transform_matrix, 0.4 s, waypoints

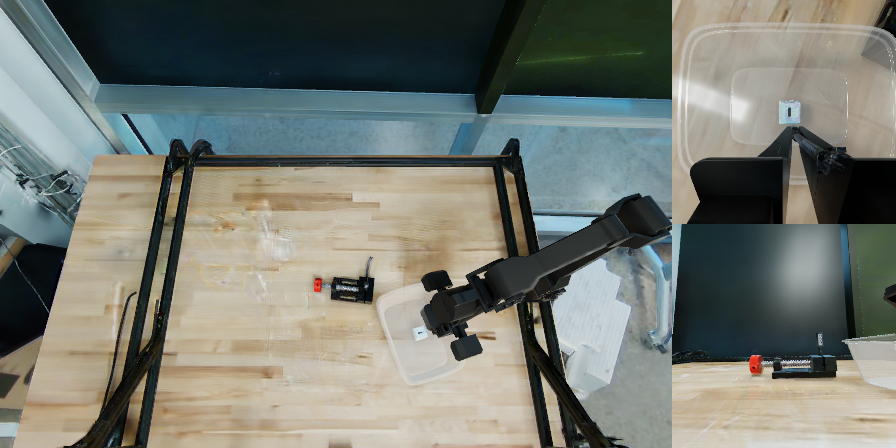R 258 98 69, 36 13 -92, 32 -95 0, 5. Camera 476 303 1039, 0 -42 -91, -100 -1 0
matrix: 0.874 0.324 0.363 0.258 0.299 -0.946 0.126 0.098 0.384 -0.002 -0.923 0.069; gripper: 0.005

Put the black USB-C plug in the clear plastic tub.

matrix: 0.875 0.322 0.361 0.266 0.297 -0.947 0.125 0.101 0.382 -0.002 -0.924 0.066; gripper: 0.000
